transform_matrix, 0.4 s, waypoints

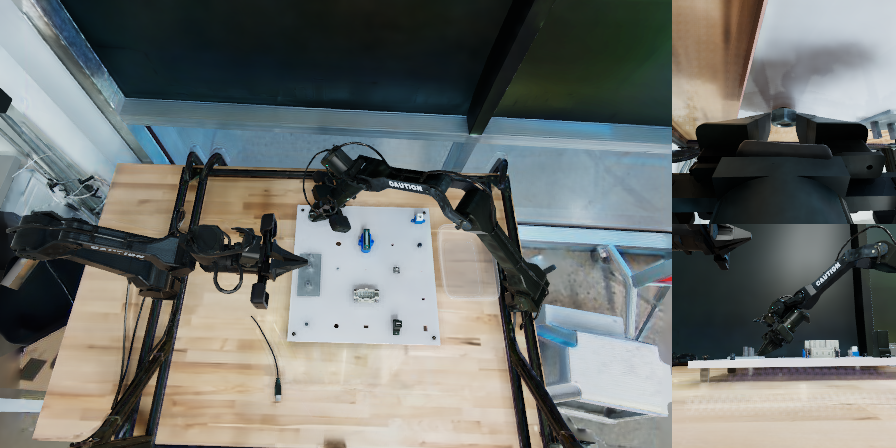R 536 -229 41, 67 26 -69, -33 94 4, 23. Camera 476 244 1018, 0 -42 -91, -100 -2 1
matrix: -0.666 -0.326 0.671 0.536 -0.199 0.944 0.261 -0.229 -0.719 0.040 -0.694 0.041; gripper: 0.023

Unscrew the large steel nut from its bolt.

matrix: -0.634 -0.425 0.646 0.535 -0.262 0.904 0.338 -0.229 -0.728 0.045 -0.684 0.059; gripper: 0.000
